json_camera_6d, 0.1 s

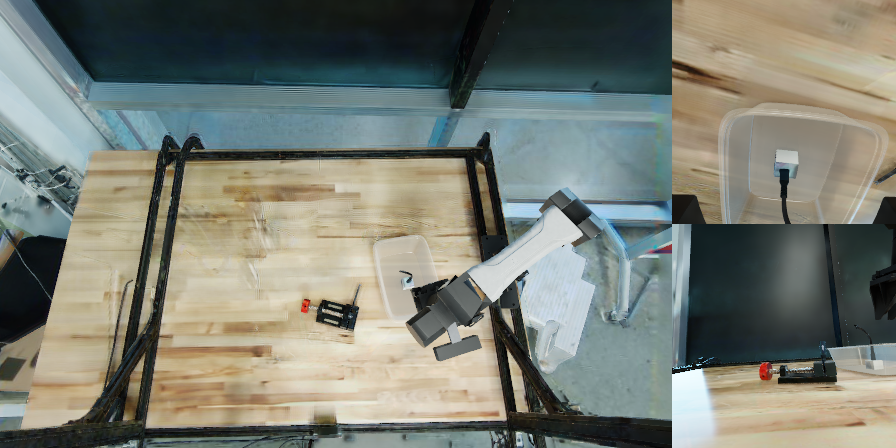R 201 149 958, -6 20 98, -96 27 -11, 36. Camera 1067, 1 -39 -92
{"arm": {"position": [0.201, 0.149, 0.958], "rotation": [0.282, 0.942, -0.180, -0.958, 0.266, -0.109], "gripper": 0.036}}

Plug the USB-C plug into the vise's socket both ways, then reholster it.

{"done": true}
